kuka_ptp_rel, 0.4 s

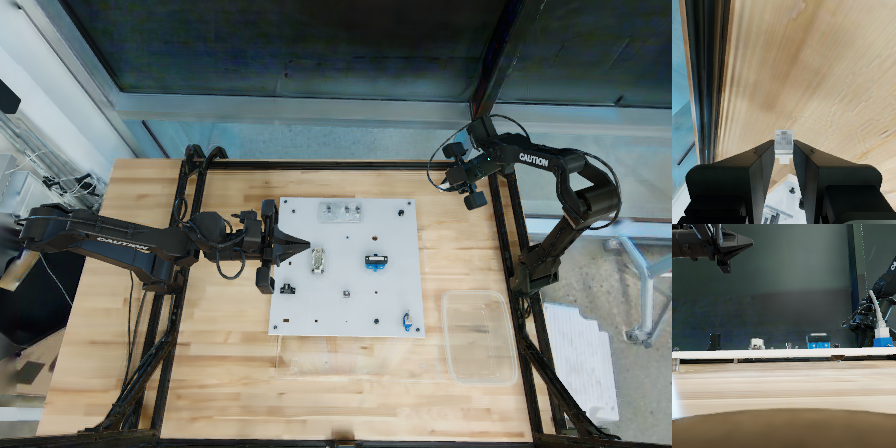R joints -71 96 53 -32 -25 -92, 174 -282 45, 47 -7 -88, -35 90 -26, 15. Camera 474 304 1031, 1 -43 -91, -100 -1 0

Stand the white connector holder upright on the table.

PTP_REL {A1 6.50, A2 -6.02, A3 -3.80, A4 0.33, A5 10.61, A6 -5.95}
GRIP(0.0)
